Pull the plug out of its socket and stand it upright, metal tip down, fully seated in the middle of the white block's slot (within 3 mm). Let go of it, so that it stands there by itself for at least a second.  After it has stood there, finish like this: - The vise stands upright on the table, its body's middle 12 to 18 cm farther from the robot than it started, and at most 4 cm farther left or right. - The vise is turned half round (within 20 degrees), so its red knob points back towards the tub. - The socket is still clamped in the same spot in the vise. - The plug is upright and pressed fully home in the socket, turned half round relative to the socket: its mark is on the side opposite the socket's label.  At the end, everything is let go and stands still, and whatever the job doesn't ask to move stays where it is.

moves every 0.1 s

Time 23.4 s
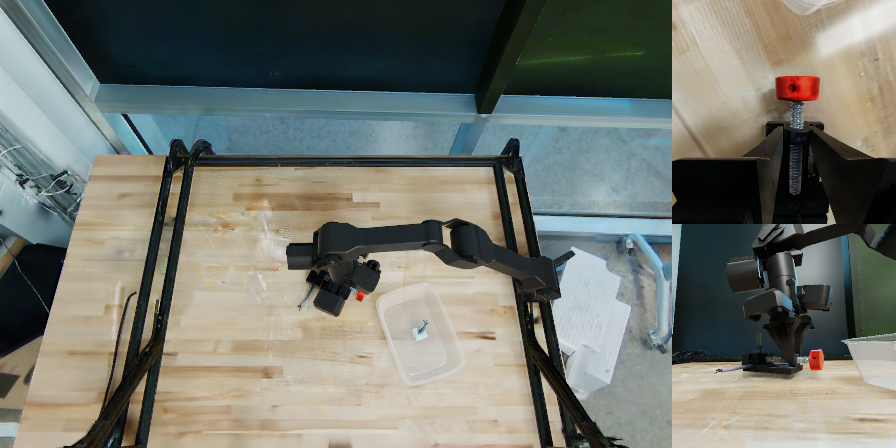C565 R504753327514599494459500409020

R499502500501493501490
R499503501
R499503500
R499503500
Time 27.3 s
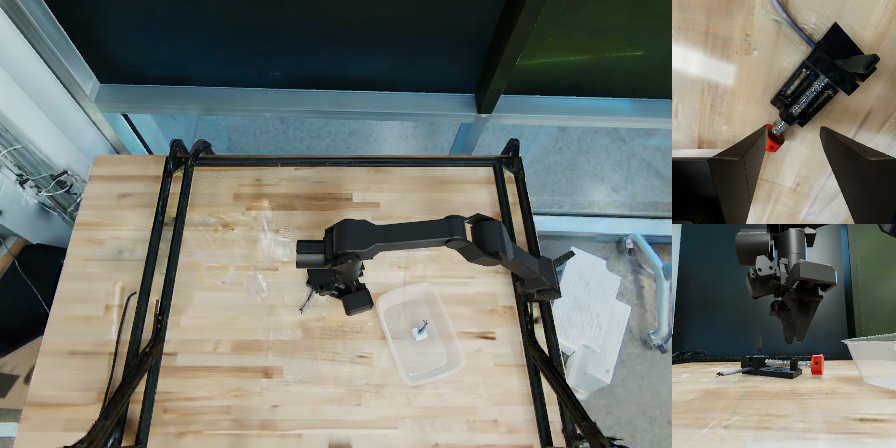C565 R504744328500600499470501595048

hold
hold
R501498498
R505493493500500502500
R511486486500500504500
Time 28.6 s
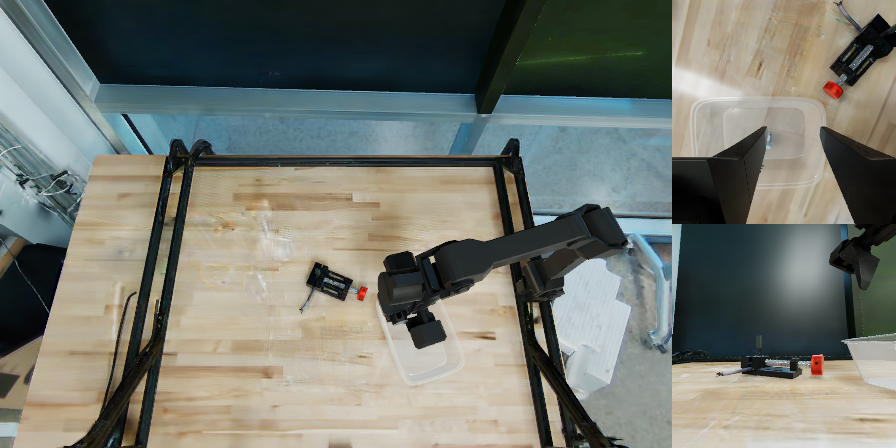C565 R533725307474596494468497595048

R542499486495500508500
R537502489496500507500
R530503492496499506500
R522504496497499505500
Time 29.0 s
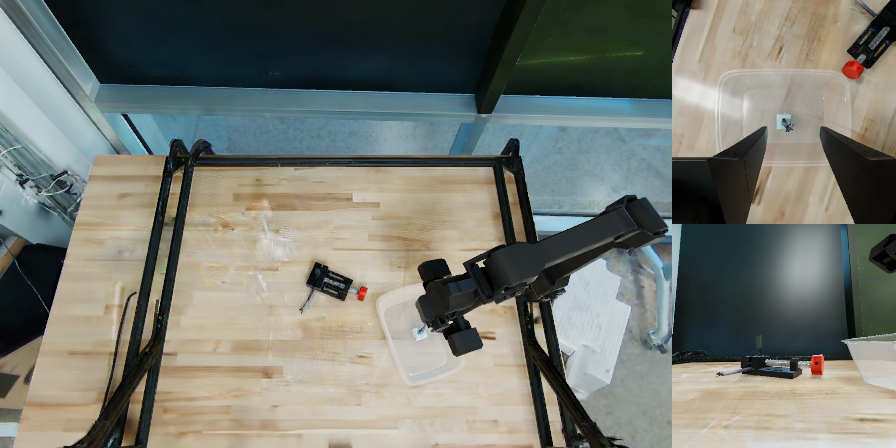C565 R547726303465593489468500595048

R513503498498500503500
R505501499
hold
hold
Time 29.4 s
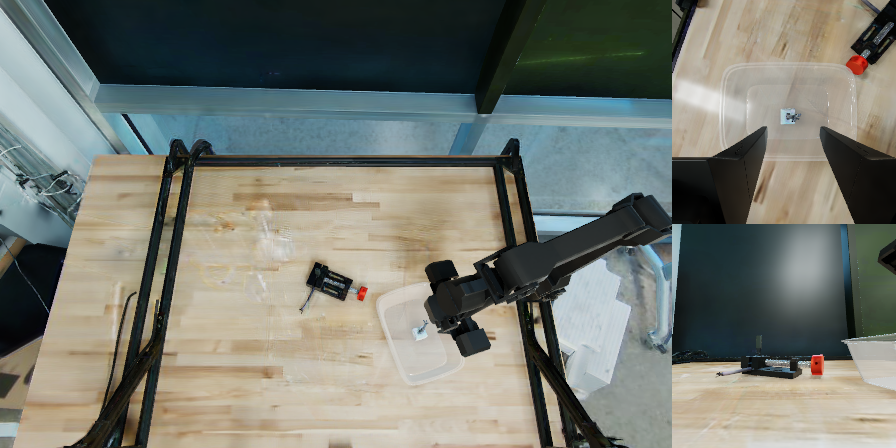C565 R550726303464592487468500595048

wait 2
R497505499
R494520498
R491537497
R492546497
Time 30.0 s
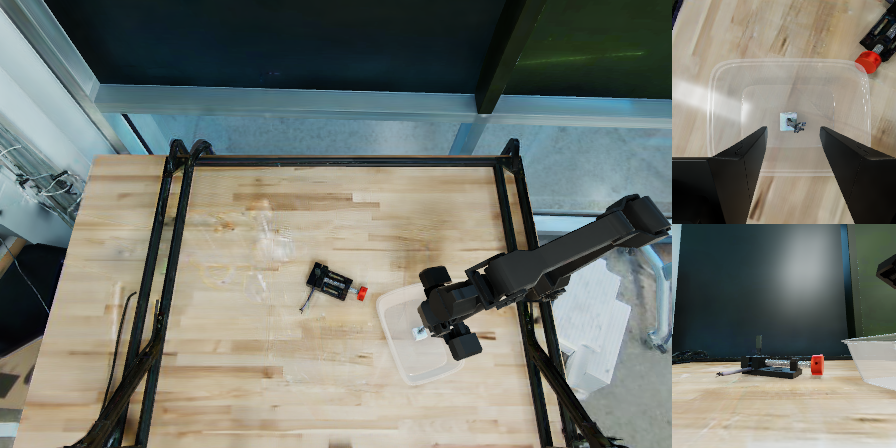C565 R547736302463592487468500595048

R495543498
R499530499
R500512499
R500503500
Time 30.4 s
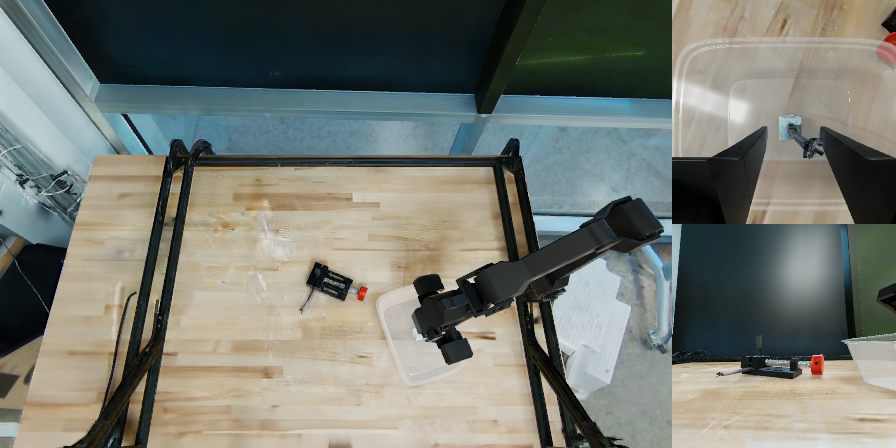C565 R547746302463592487468500595048

hold
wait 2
R500502499500500500491
R500504499500500500491
R499505499500500500491
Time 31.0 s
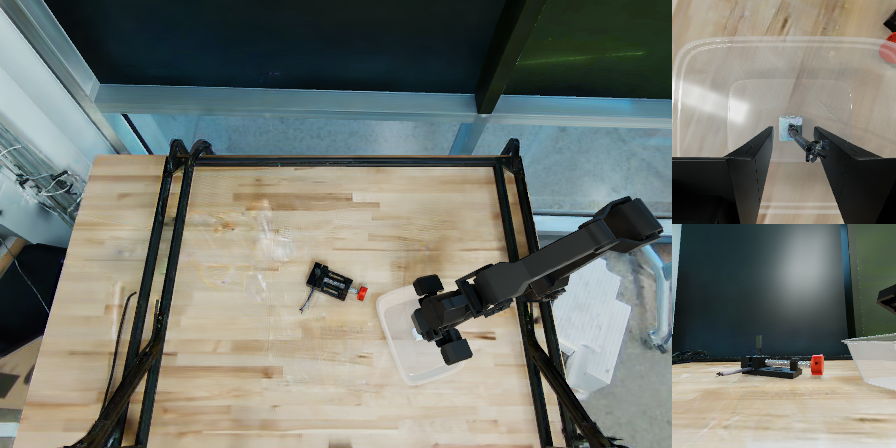C565 R547746301463592487468500595036

R499506499500500500493
R499505499500500500488
R500505499500500500495
R500503500500500500473
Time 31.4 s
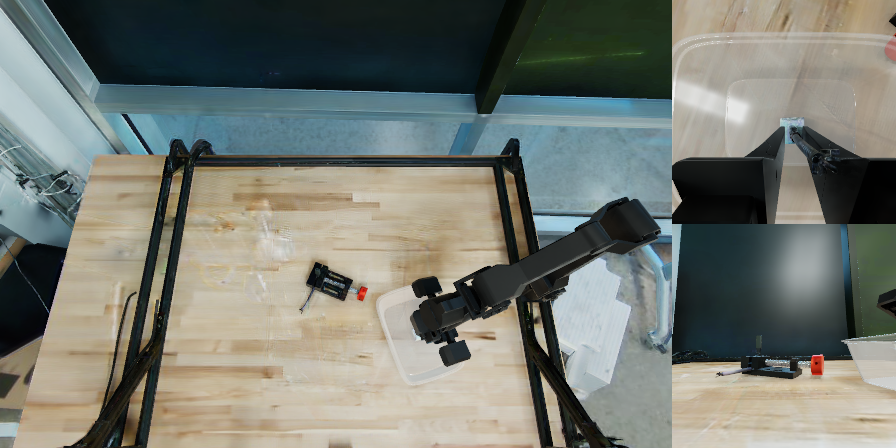C565 R546748301463592487468500595013

R500501500500500500483
R501501500500500499490
hold
hold
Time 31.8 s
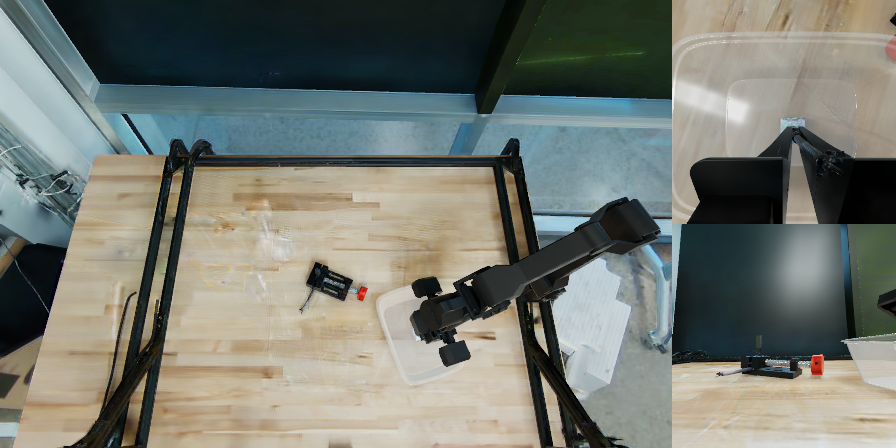C565 R546748301463592487468500595004

hold
R500497500
R500493500
R500489501
R500486500
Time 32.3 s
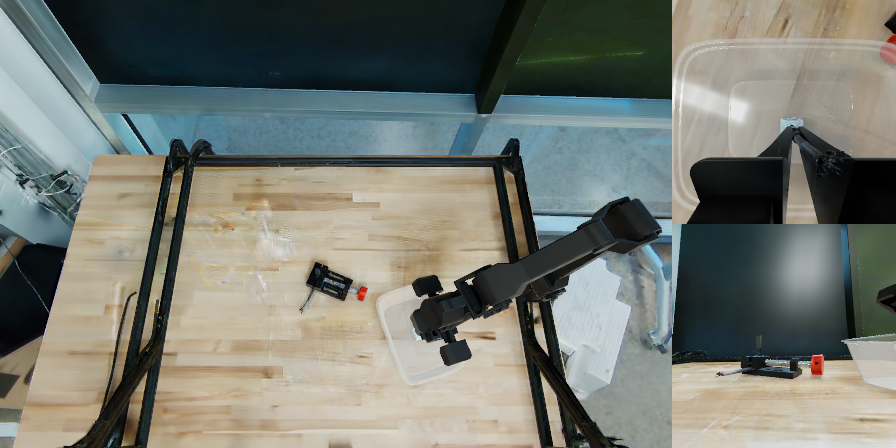C565 R546745301464592487468500595004

R500485501
R500485500
R501491500
R501497500
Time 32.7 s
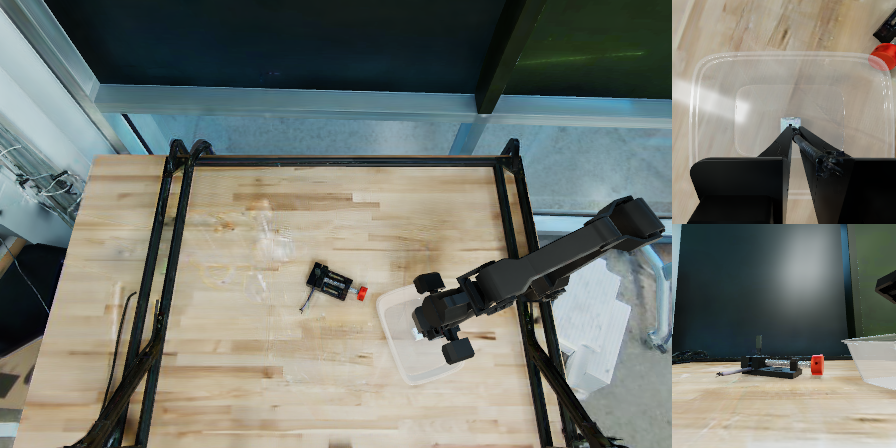C565 R546741301464592487468500595004

hold
hold
R497499501500501500496
R490495502500503500496
R478489504500506501496
